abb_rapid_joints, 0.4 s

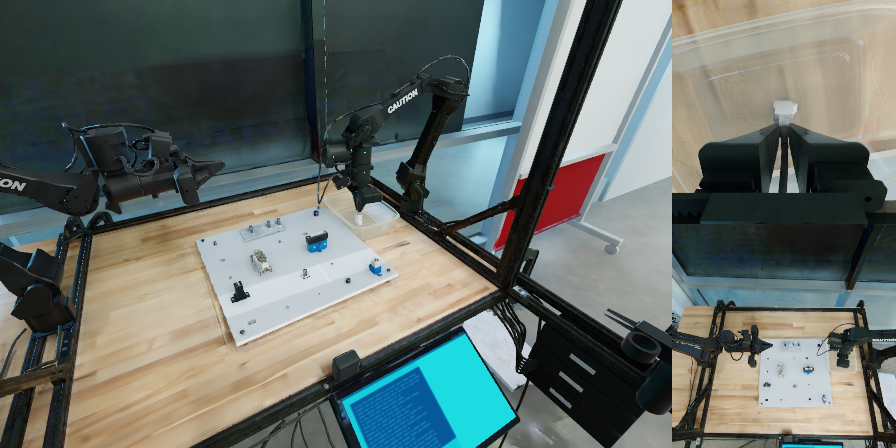R joints -14 70 40 -59 -1 -3, 169 -40 57, 1 1 -100, 19 98 1, 8. Camera 640 670 536, -41 -74 -53, -88 48 0
MoveAbsJ [-14.0,70.3,39.7,-58.6,-0.7,-3.3], vmax, fine, tool0;
g_MoveTo 8.1;

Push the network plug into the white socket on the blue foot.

MoveAbsJ [-13.7,69.4,42.7,-62.5,-0.6,-2.9], vmax, fine, tool0;
g_MoveTo 0.0;
